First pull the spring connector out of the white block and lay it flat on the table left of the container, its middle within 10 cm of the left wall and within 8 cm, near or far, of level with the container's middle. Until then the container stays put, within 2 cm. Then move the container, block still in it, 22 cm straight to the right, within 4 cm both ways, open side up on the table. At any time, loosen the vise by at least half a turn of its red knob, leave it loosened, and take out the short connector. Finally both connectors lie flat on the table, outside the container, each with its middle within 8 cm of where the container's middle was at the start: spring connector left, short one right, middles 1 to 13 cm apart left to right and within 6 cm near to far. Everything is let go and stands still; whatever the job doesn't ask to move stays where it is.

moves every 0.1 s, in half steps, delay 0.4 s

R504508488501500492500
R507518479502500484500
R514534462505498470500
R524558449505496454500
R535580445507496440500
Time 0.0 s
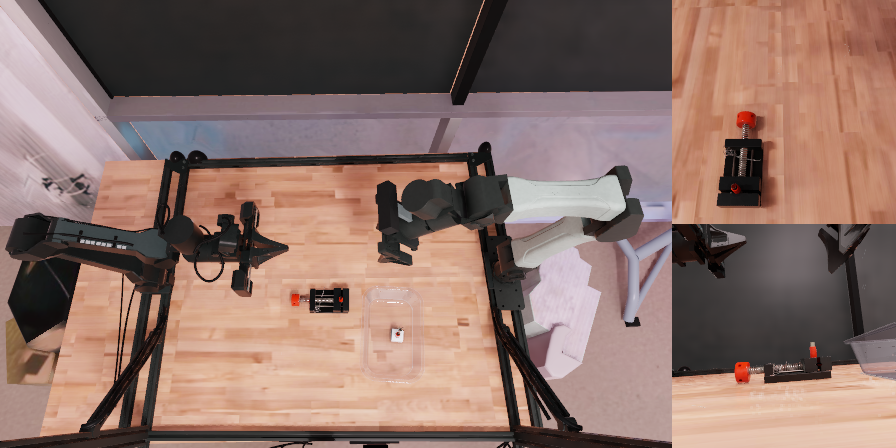C566 R525712326427568498498502600073

R545586446510496435500
R550584449512498435495
R552578451512498437495
R554574452512496437495
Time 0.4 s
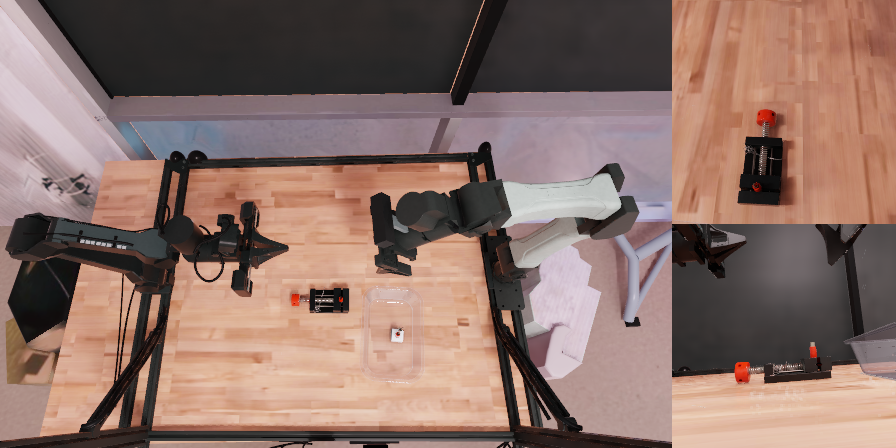C566 R524712319431572494493502600073

R556572454514496437500
R556570452514494437500
R558568452514494437500
R551552471512498451500
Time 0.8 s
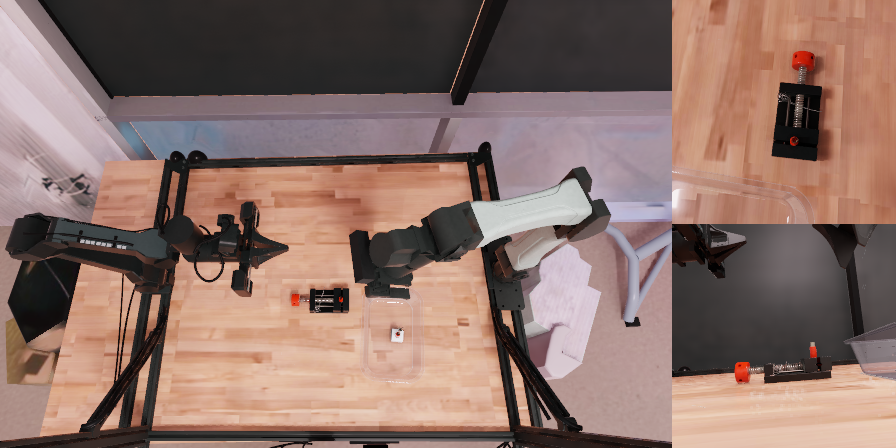C566 R527721307452587493488501599066

R548546475509498453500
R548540475509498457500
R541540470509496457500
R540538476508498463500
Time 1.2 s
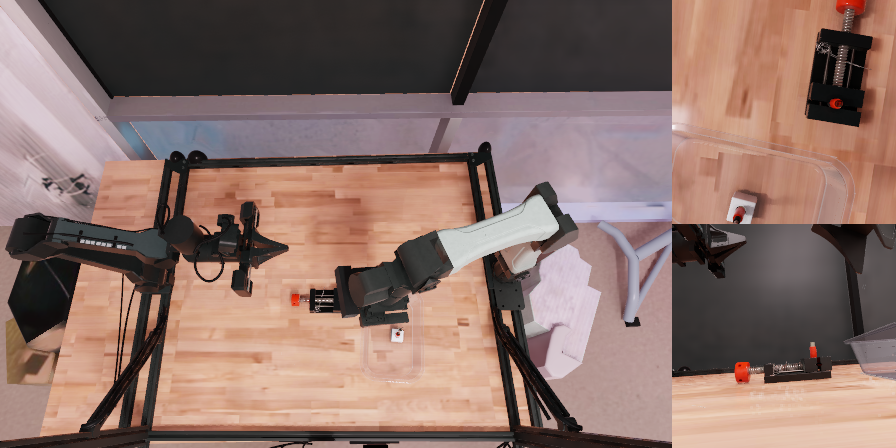C566 R530729298474596495483500598067

R541536482507498465500
R538530490507500467500
R532528489507498469500
R532528487507498471500
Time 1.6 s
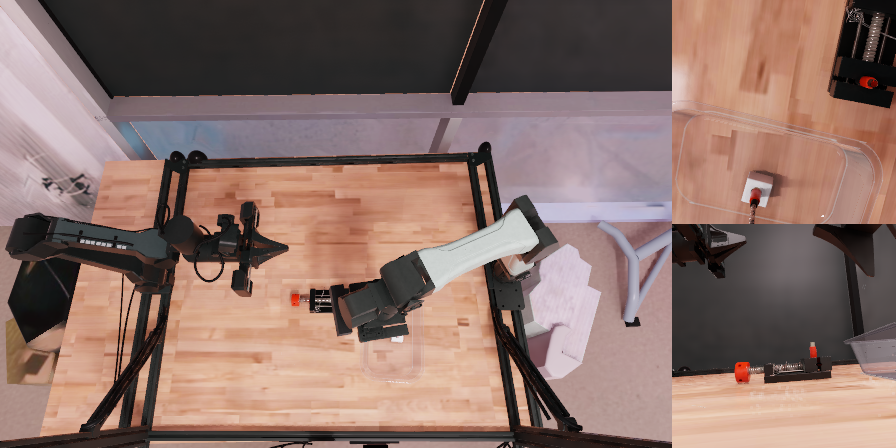C566 R532733293487599498480500598067

R532528487507498471500
R532526491506498475500
R529526492508500475500
R529526494508498475500
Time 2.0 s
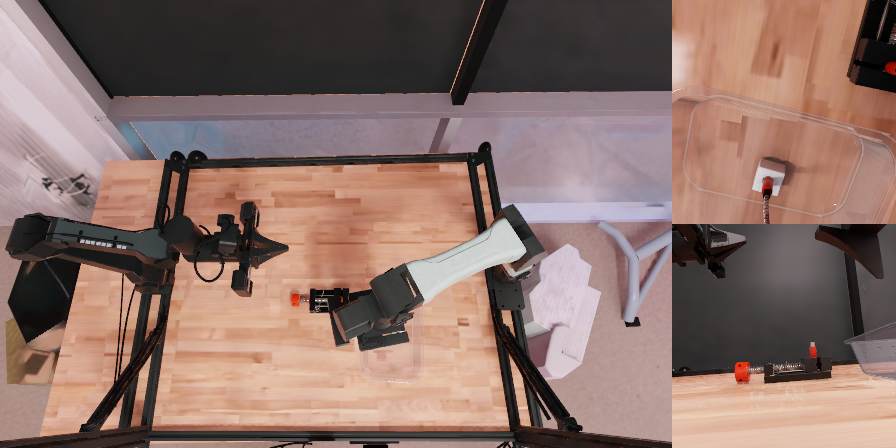C566 R534735291495600499479500598067

R527524496508500477500
R525522498507500479500
R524518502507500481500
R522518501505500483500
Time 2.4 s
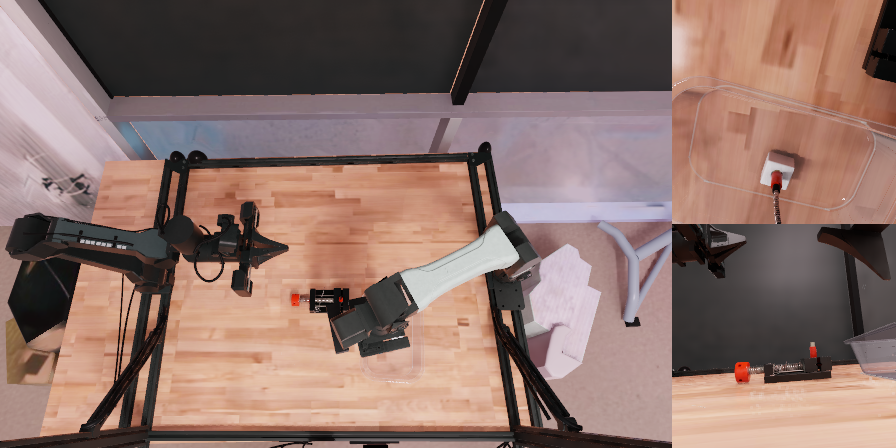C566 R535736289501600500477500597067

R522518501505502483500
R522520501505502483500
R518518503504500486500
R512510502503500490500
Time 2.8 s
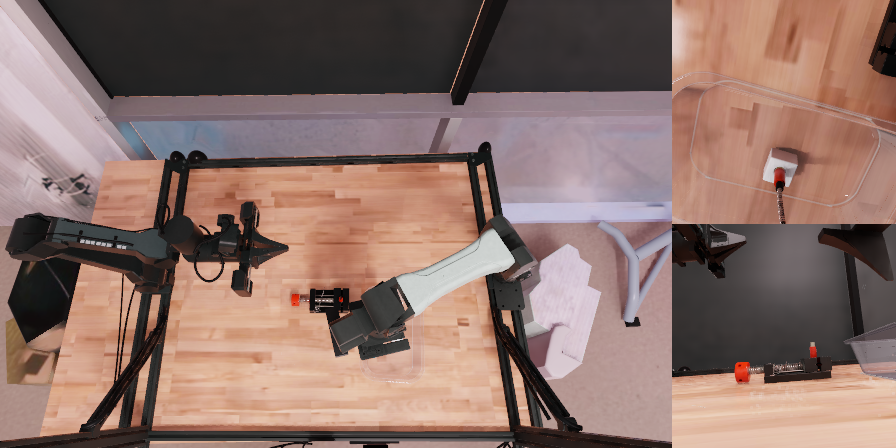C566 R536737288503600501476500597067

R508502501
R506500501
hold
hold
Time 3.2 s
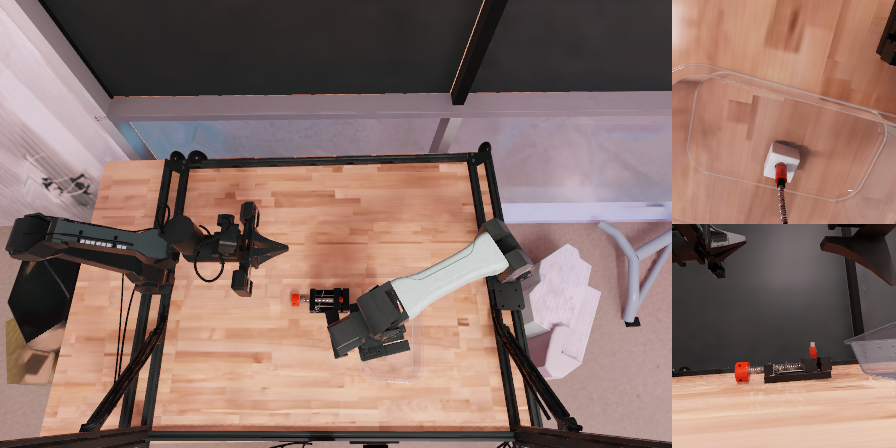C566 R537739288509600502477500597067

hold
hold
hold
hold
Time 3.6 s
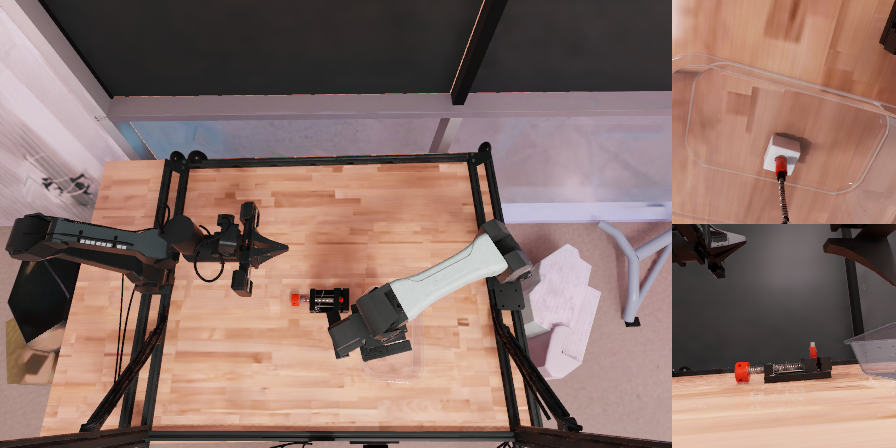C566 R538739288511599503477500597067

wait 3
R498518498501500496494
R499534496502500490494
R499558496503500482500
R501574496504500476500
R498554498500500484500
R496548497500500488491
R494540497499498492491
R494544497500498490500
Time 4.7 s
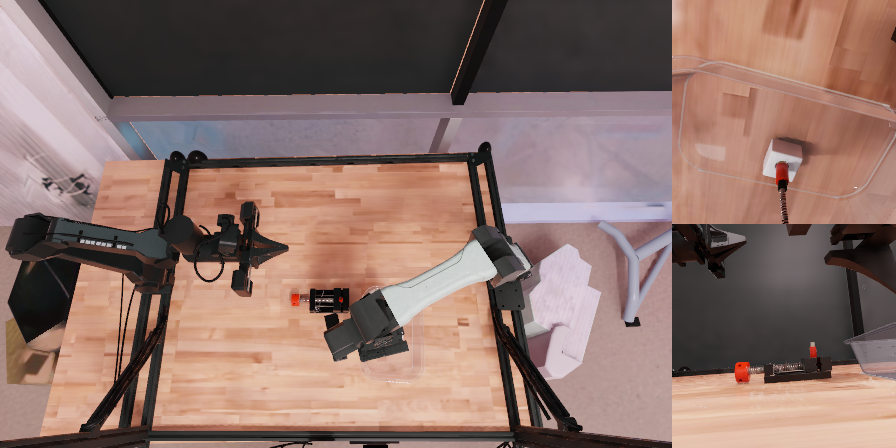C566 R539745288518598505477499597060

R494536497499498494506
R494530499497498495487
R494522499496498499487
R494526501
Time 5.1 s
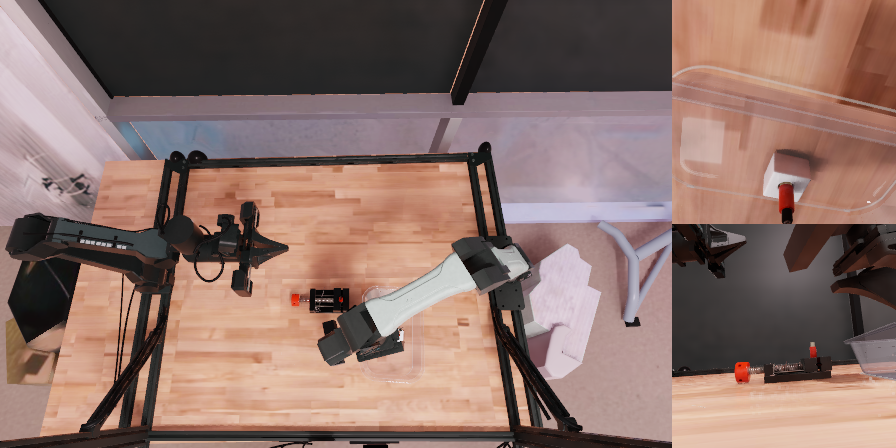C566 R540753287527596508477499597049

R496530501
R497526504
R501528504498498498489
R503528507498498498490
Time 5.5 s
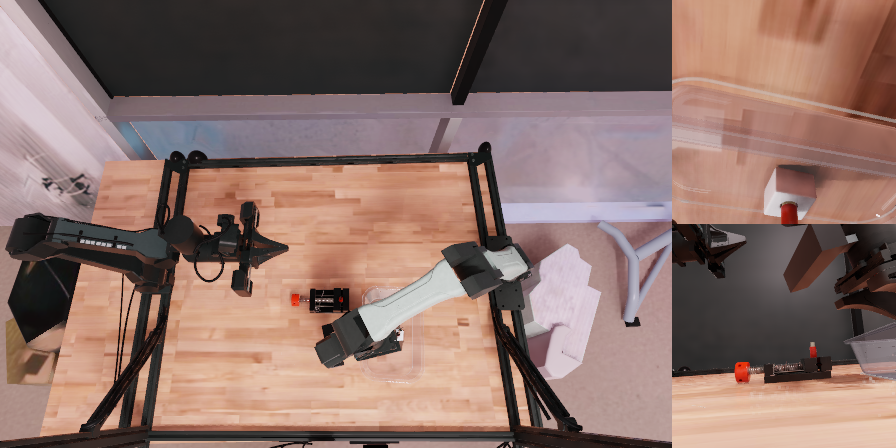C566 R540757287531595509477499597038

R505530507
R505528507
R503524507498498500495
R501520504
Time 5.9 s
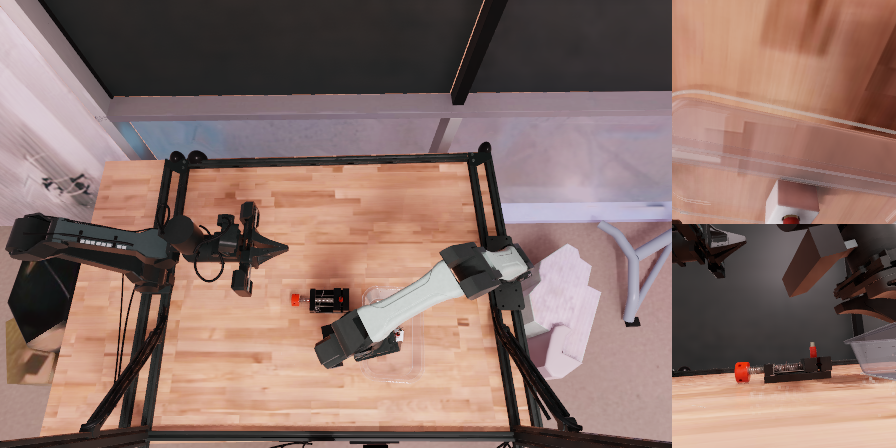C566 R540759287531595508478499597028

R501518504
R501514504
R501512504
R501512504
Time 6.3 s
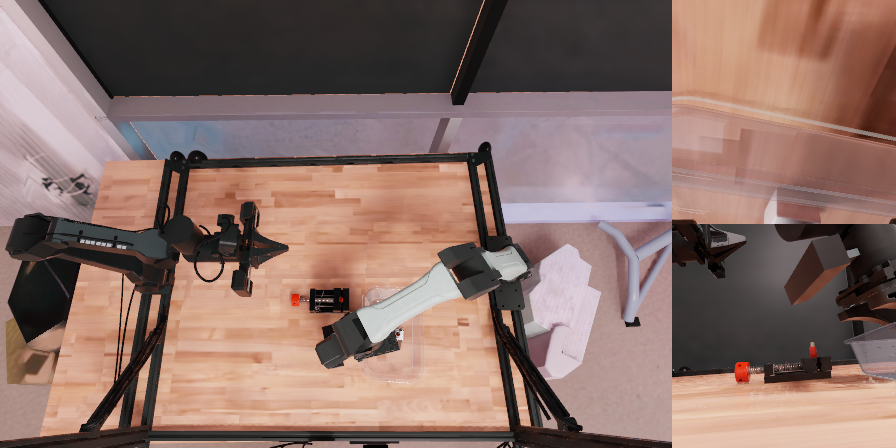C566 R541761287531595508478499597026

R501510504
R499506504
R497502504
hold
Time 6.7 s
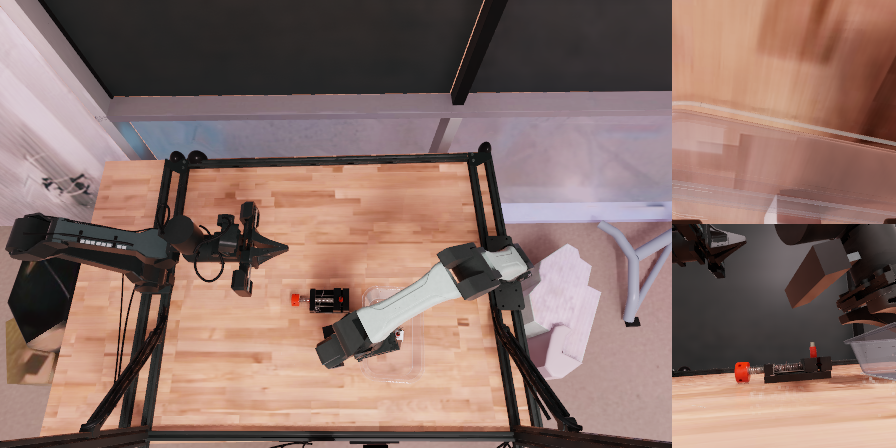C566 R541762287531595508478499597025

R498498502
R498498502
hold
hold
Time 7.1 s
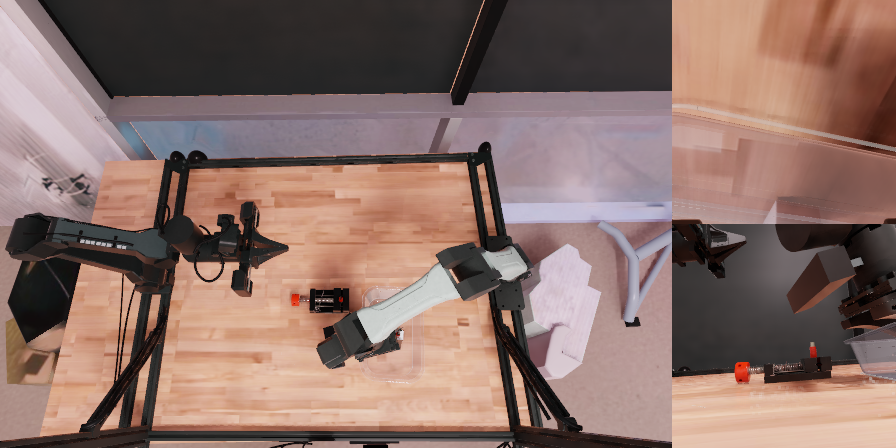C566 R541763287532595508476500597025

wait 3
R500498500500500500475
R500498500500500500475
R500498500500500500487
R500498500500500500492
R500498500500500500492
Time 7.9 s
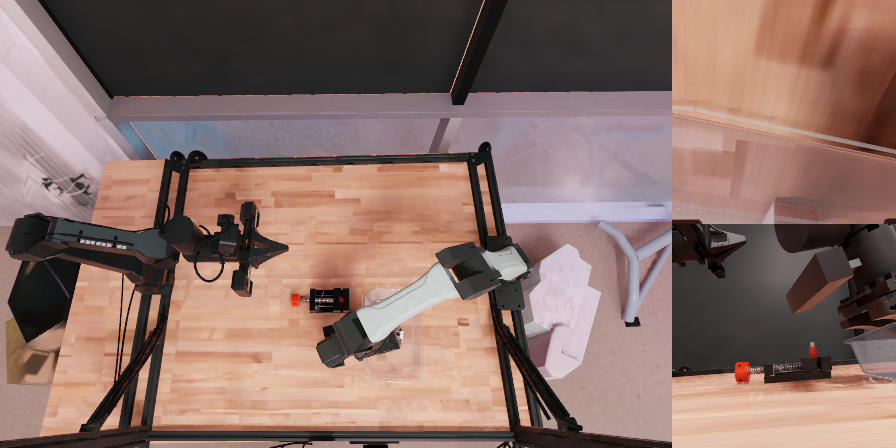C566 R541763288531595508477500597019

R500498500500500500492
R500488500
R500478502
R500454502500500510492
R498432502497500520492
R498420502496500528492
R500416500493500531492
R500442500496500524492
R498474500500500514492
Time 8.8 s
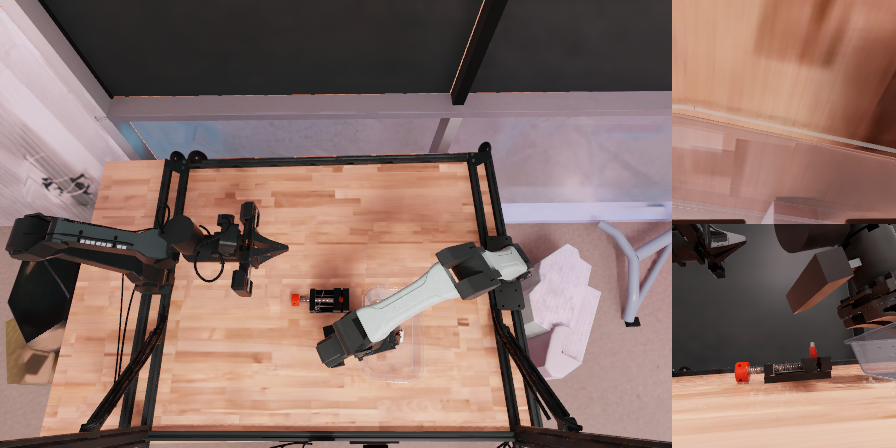C566 R541762288531595507477500597009

R498494500503500509492
R500498500505500505492
R500498500505500505492
R500496502505500505492
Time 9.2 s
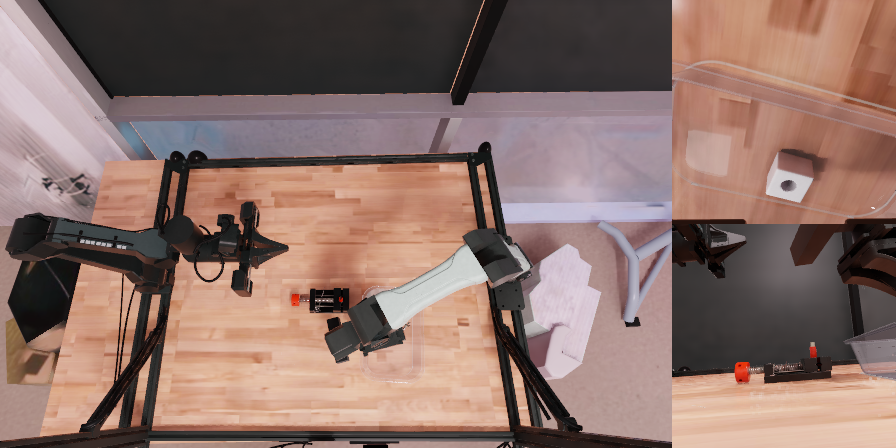C566 R541751288520598502476503597009

R500496502503502505492
R500496500
R500494498
R500492498
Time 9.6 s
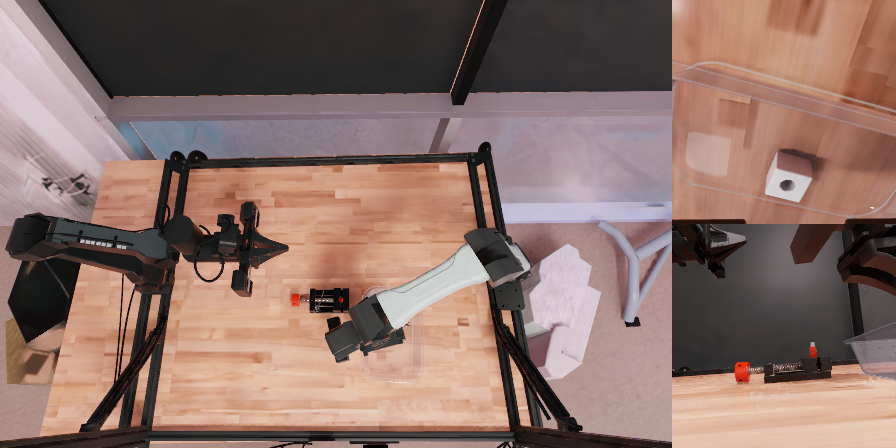C566 R541751288520598503477502597009

R500492498
R500494498
hold
hold
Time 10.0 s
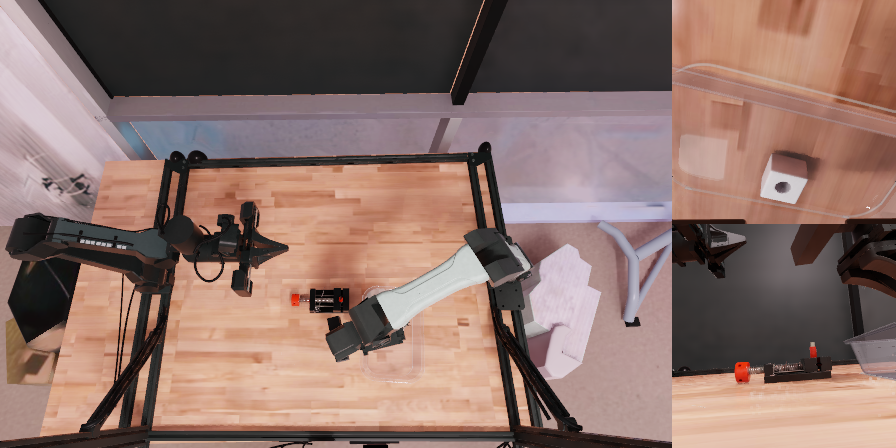C566 R541752288519598504477500597009

hold
hold
R500494488503506509492
R497488477504514517492
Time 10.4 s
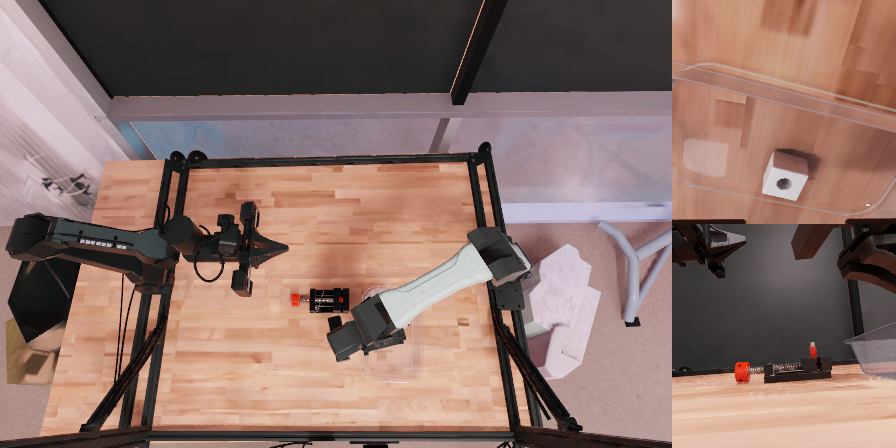C566 R541751288518598504477500597009

R494476457503522531492
R488468444500526540492
R483472437499528546492
R480480434499528548492
R478492434499530548492
R476498432499530548492
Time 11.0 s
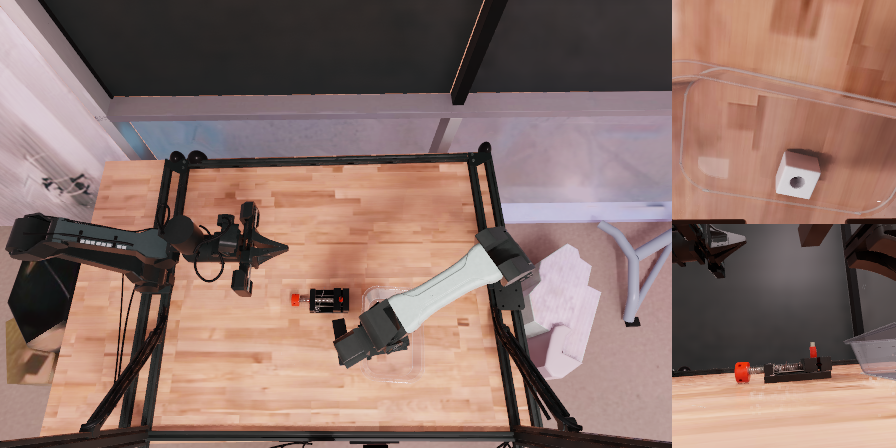C566 R541749284509599505482497598009

R474500431498530550492
R472498429496530550492
R472498431496530552492
R472498433494530552492
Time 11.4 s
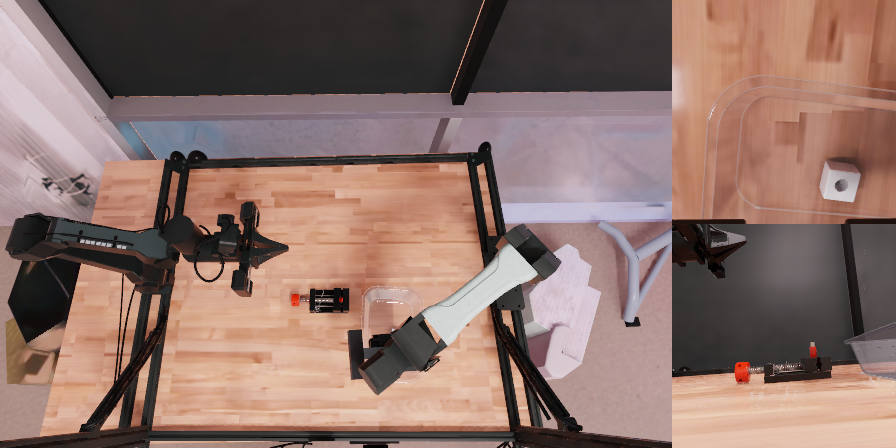C566 R542745273486599505493494600009

R473504441494530552492
R473510449496528552492
R472520461498520552492
R472530469502514555492
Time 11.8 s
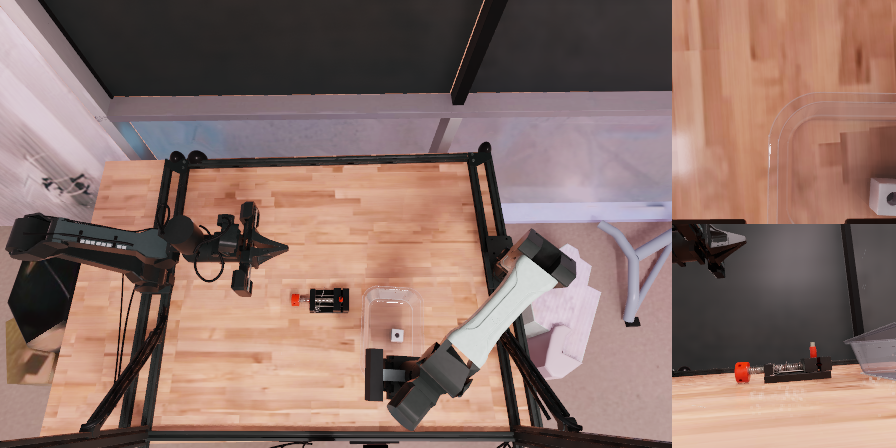C566 R541746261464593507504494600009

R473546480504508555492
R472552486506506555492
R472552486502506551492
R472546484499506546492
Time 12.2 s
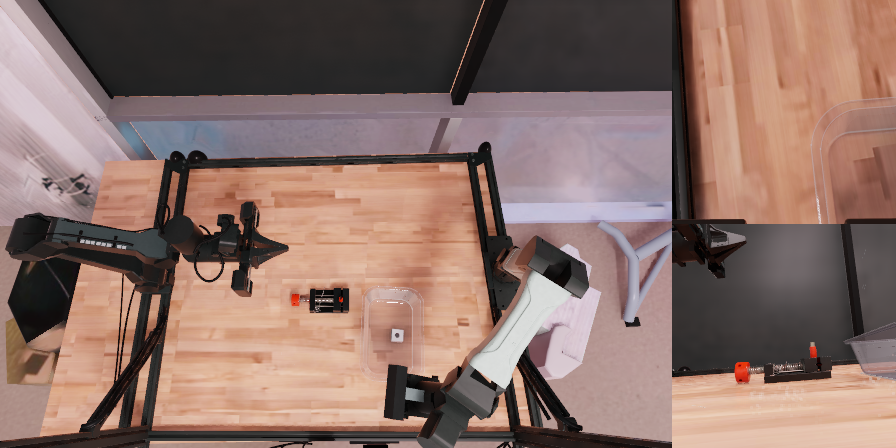C566 R541749253444582510513497599009

R474544482496504538492
R478540486498504526492
R483542491500502514492
R487542492501502508492
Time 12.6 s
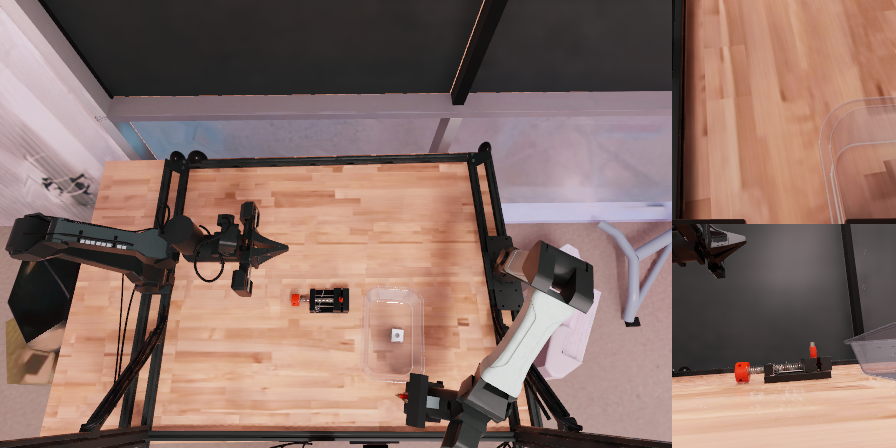C566 R541758252426566514514496599009

R493544495
R498550500506500499492
R502552500507498497492
R502546502507498497492
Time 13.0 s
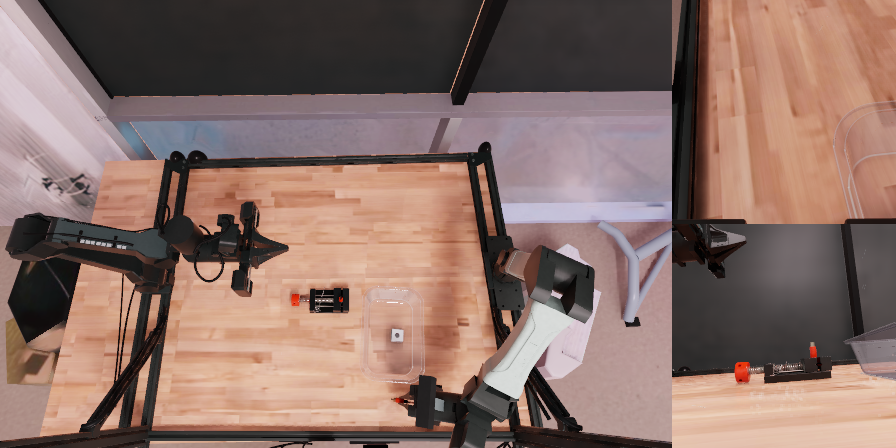C566 R539760250418556512515501599009

R502548502509498497492
R502548502509500495492
R503546505509500495492
R503540507509500495492
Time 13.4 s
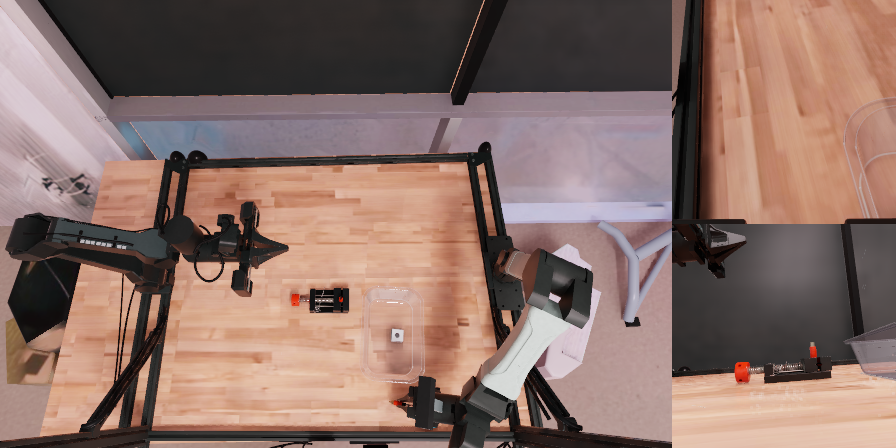C566 R538763249417555511516503599009

R501534504507500495492
R501534504507500497492
R501534504507500497492
R501528504507500497492
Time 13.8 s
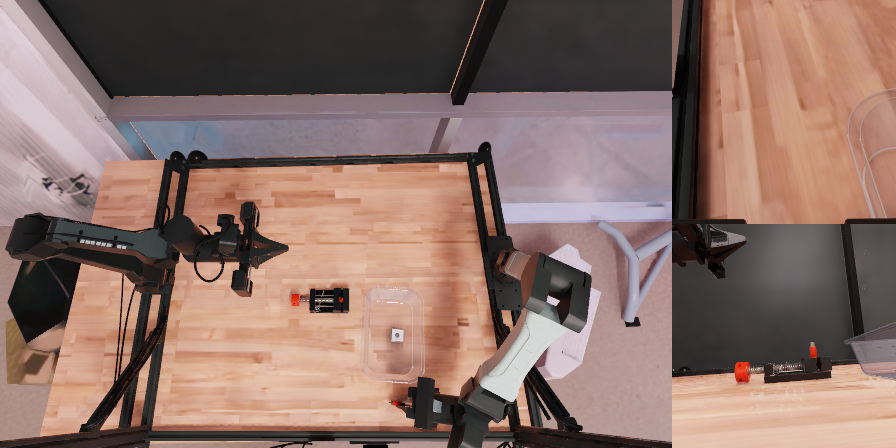C566 R538765249417555511515503599009

R501516504
R500504502
hold
R500500500500498500516
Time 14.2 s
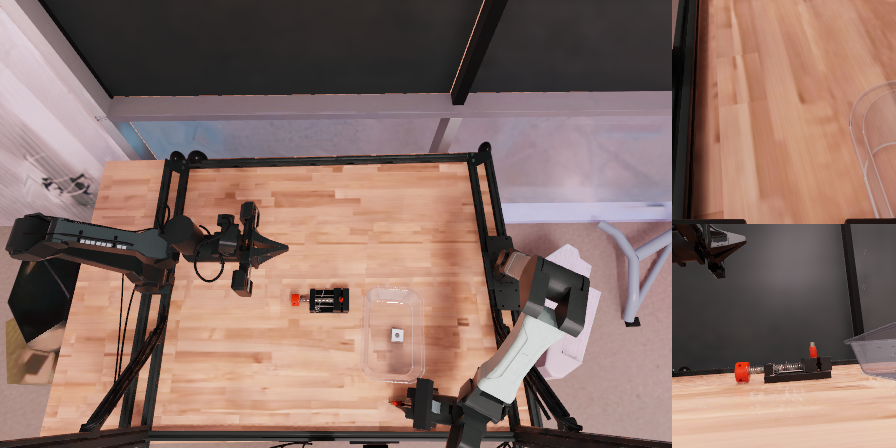C566 R539768249418556512515501599009

R500500500500498500516
R500500500500500500515
hold
hold
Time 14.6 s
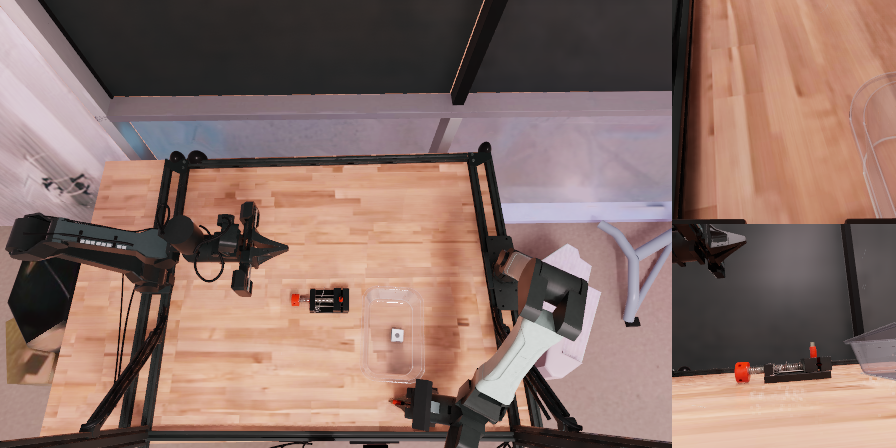C566 R539769250418556513515500599009

hold
hold
hold
R506492499500496486500
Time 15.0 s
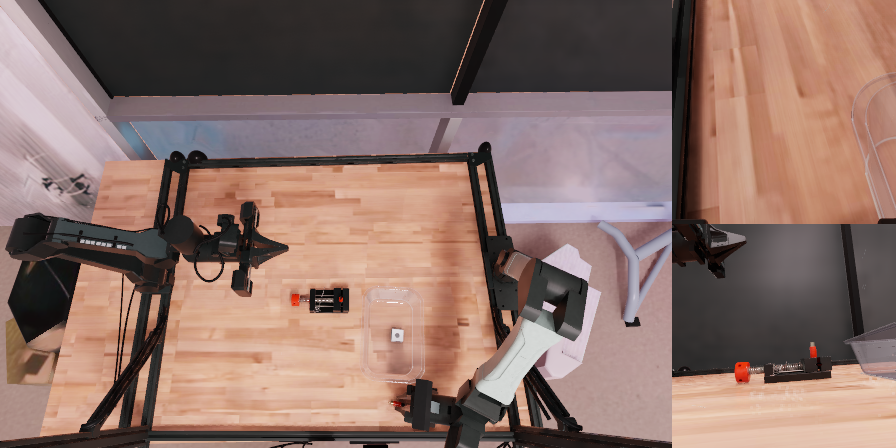C566 R539769249418556512515501599023

R511486494500494472500
R513466492502492458500
R512444488500492447500
R509432497503494444500
R515432510507494440500
R523438524512492437500
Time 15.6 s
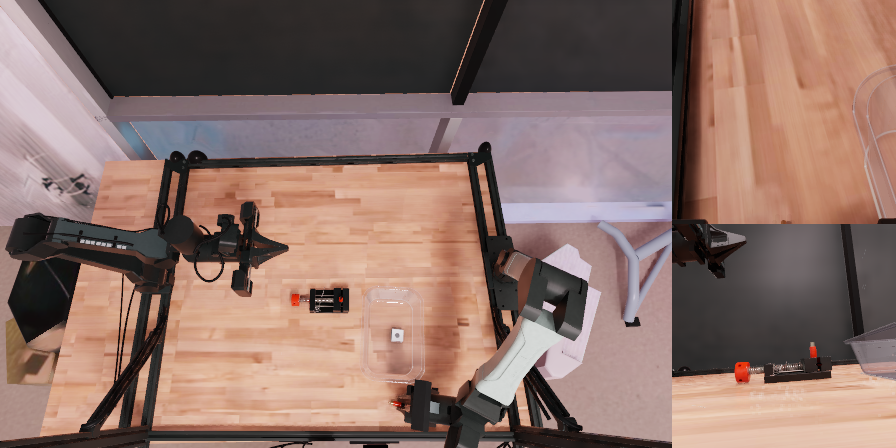C566 R540769249421560512514498599023

R529450535514490435500
R529466549517488432513
R529478559519488430513
R527484561518490438517
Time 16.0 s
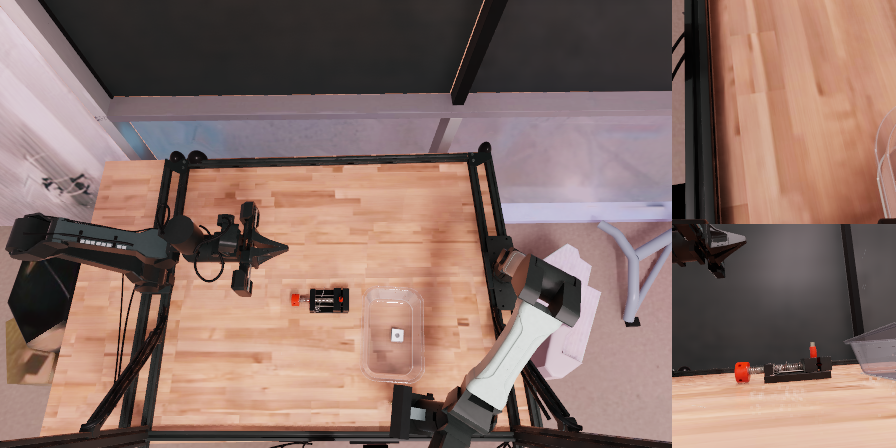C566 R537758246436576509513498599023

R528484553514492450508
R530486545510492459506
R525486534507494467500
R516486525504494472500
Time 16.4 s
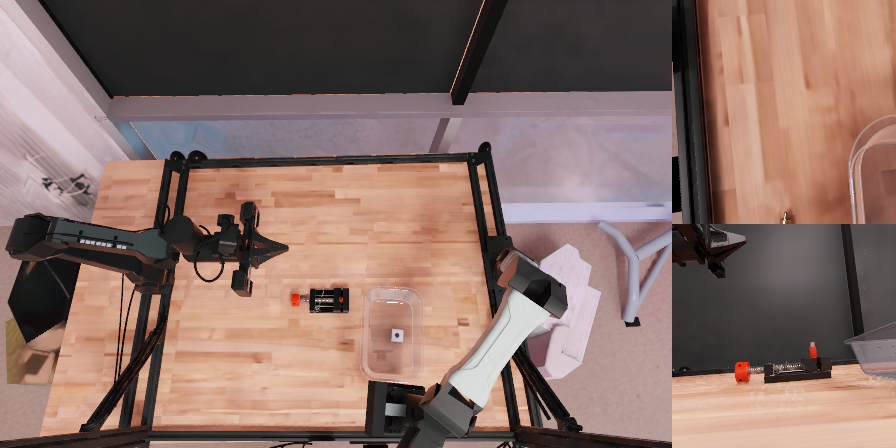C566 R536751249458590511509492599039

R507486521503498478500
R503486521503500482500
R501486522504502484500
R501488518504502486500
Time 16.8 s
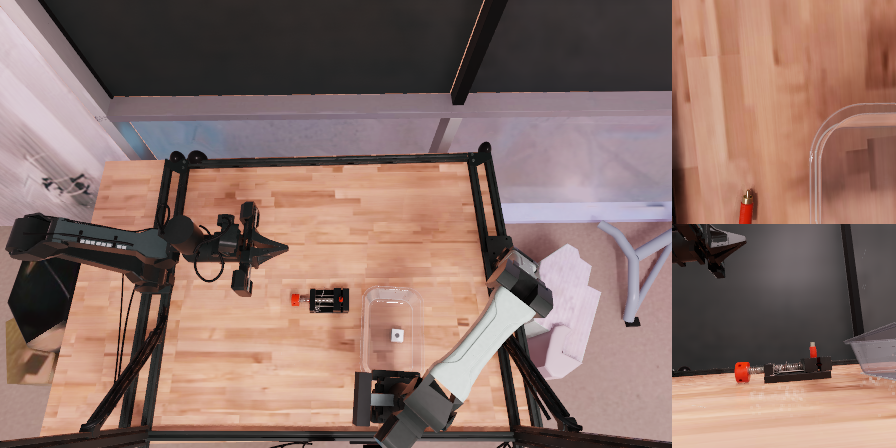C566 R538749255473595515505486599046

R502492512502500490500
R503494509501500492500
R503494505499500492500
R503494505499500494500
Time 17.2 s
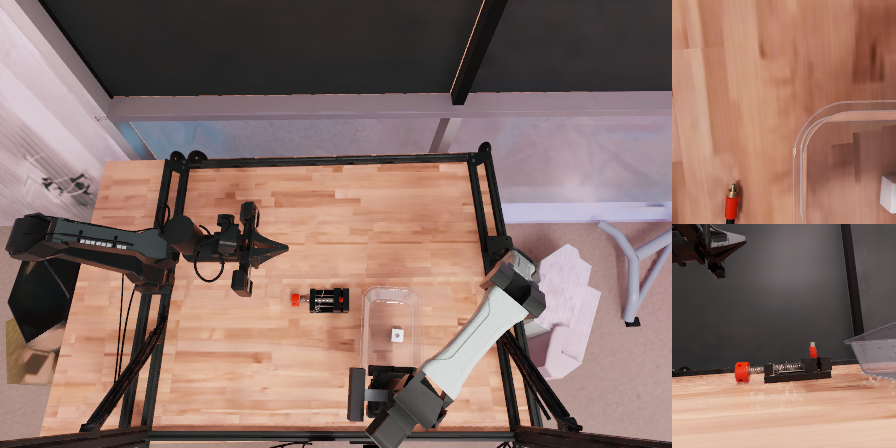C566 R538748258479596517505483599046

R502494502
R500494502
R498496502
hold
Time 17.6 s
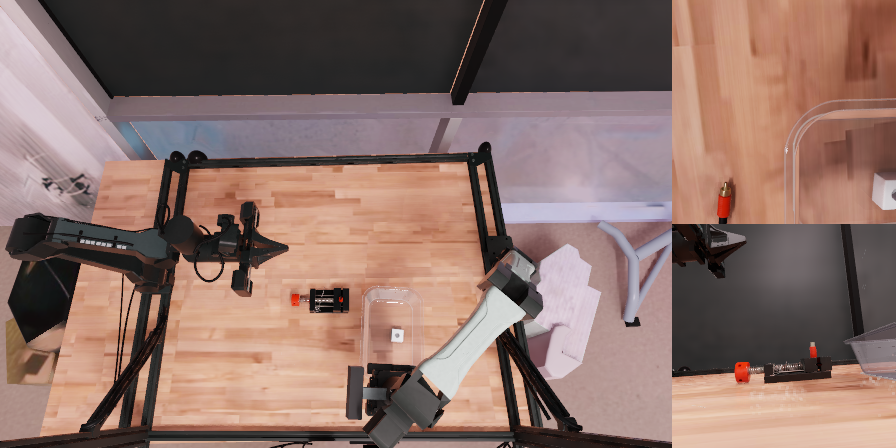C566 R538748259481597518505482598046

hold
hold
hold
hold
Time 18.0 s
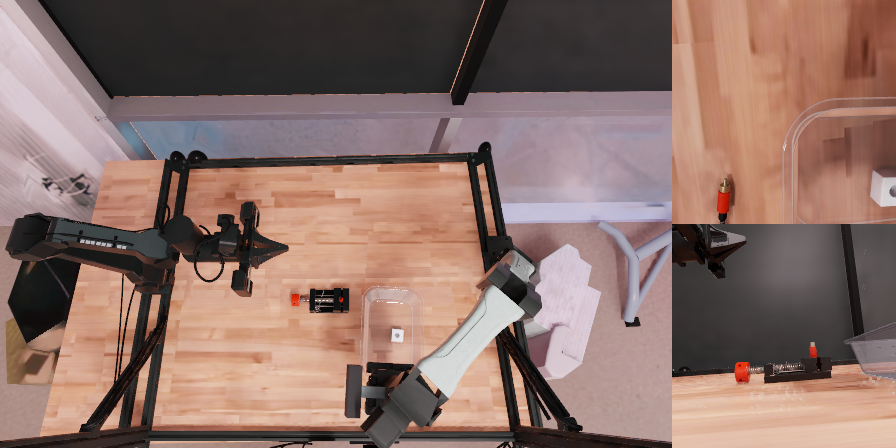C566 R538747259483597518505483598046

hold
R498512502
R495524505
R493544509500498500500
R490556513
R489550508
R484540502
R483534495495500505500
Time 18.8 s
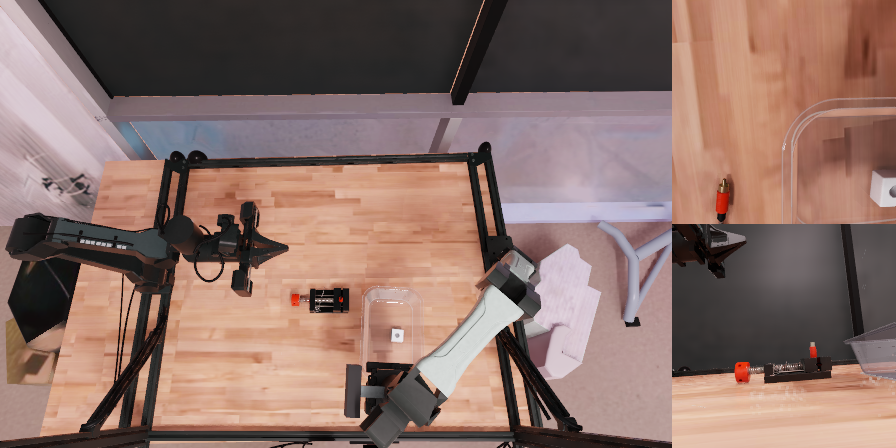C566 R538748260484597518504482598046

R484534496495500505500
R488532498
R492534501
R494528501
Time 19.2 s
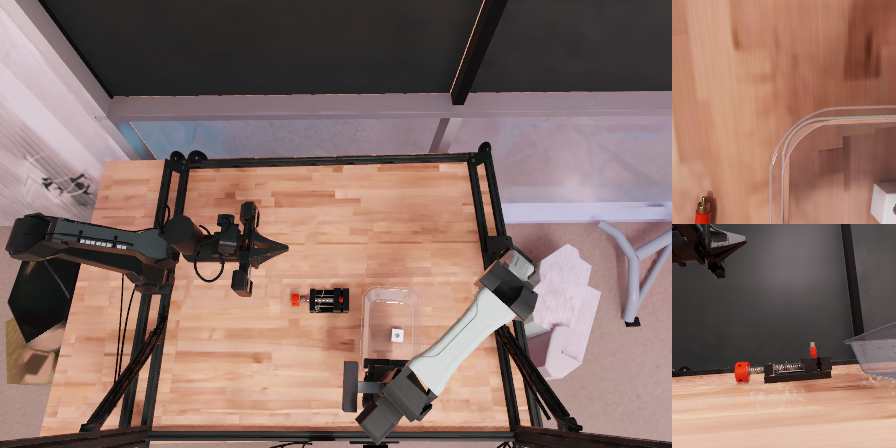C566 R538755262486597520504481598046

R492526499
R492528501
R494528501
R495524503
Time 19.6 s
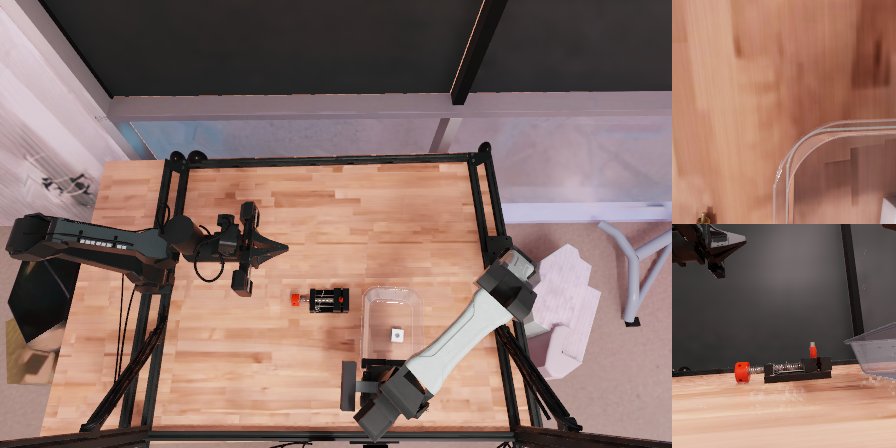C566 R536758262485597519504482598046

R498520502
R498516500
R498516500
R500514500
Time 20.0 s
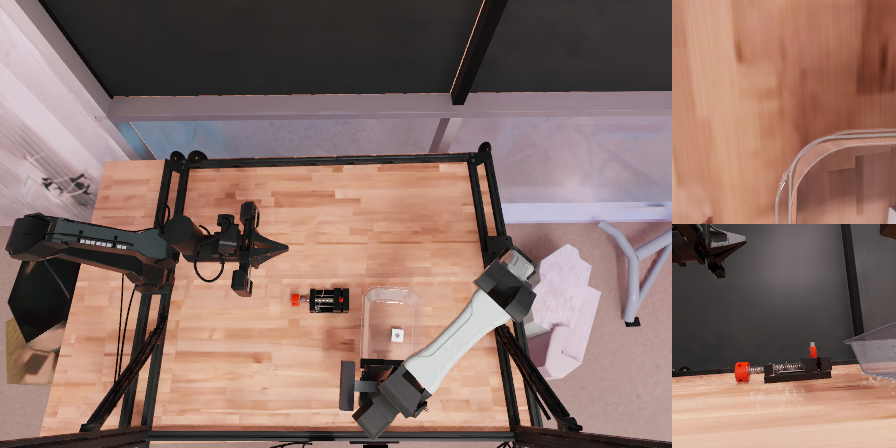C566 R536760262484597518504482598046

R500512502
R498506500
hold
hold
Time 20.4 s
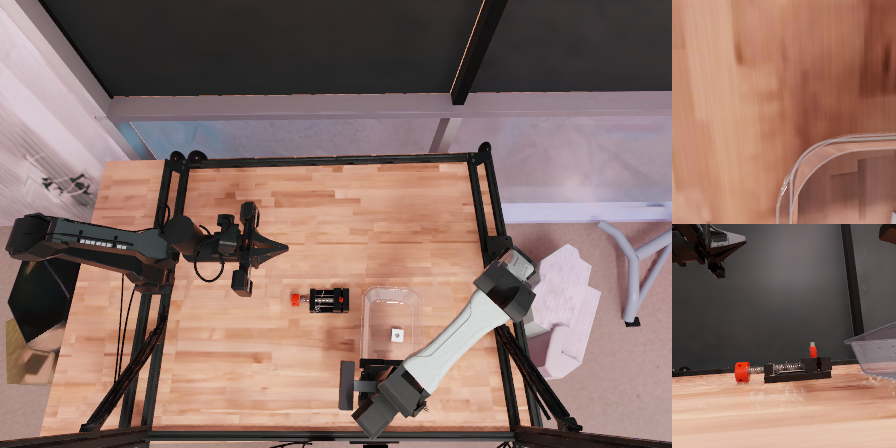C566 R536761262484597518504482598046

hold
hold
hold
R502498500502500498460
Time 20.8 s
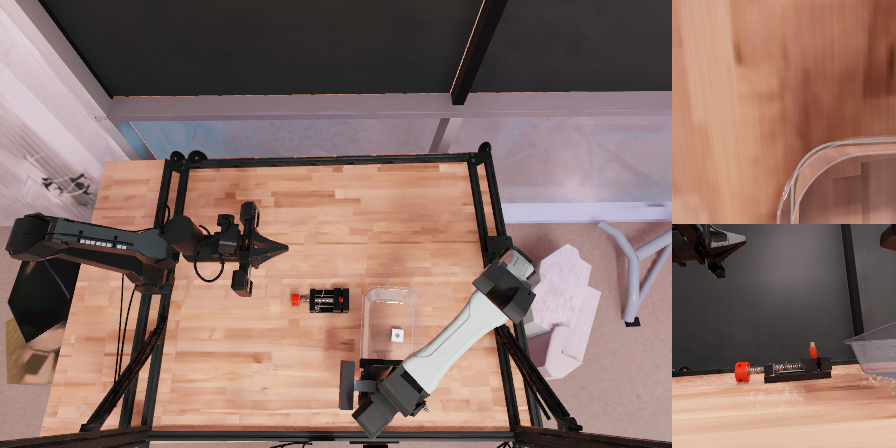C566 R535762262484597518504483598046

R500498500502500500460
R500498500502500500468
R500498500500500500490
R500498500500500500491
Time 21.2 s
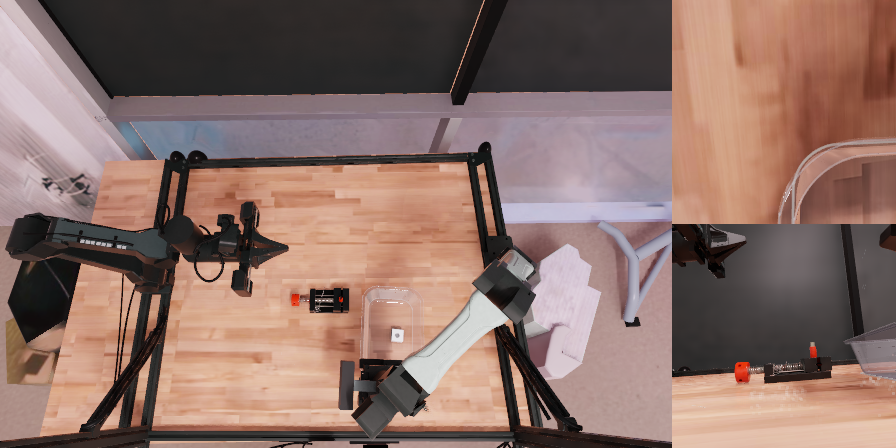C566 R535762262484597518504483598039

R500498500500500500491
R500498500500500500491
R500490516
R499484530502498498491
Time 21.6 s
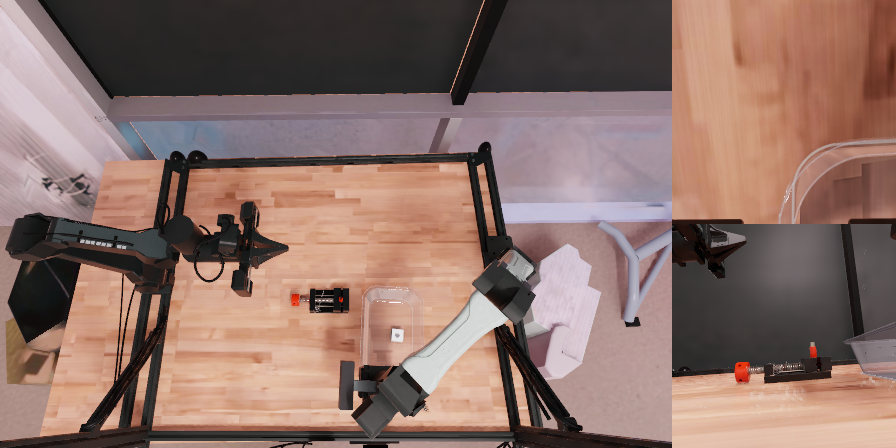C566 R535762262484597518504483598010

R499484559
R500484581500496500491
R502482595
R494484590497498504491
R488484579493496507492
R485484573492494511492
R485484573490494511492
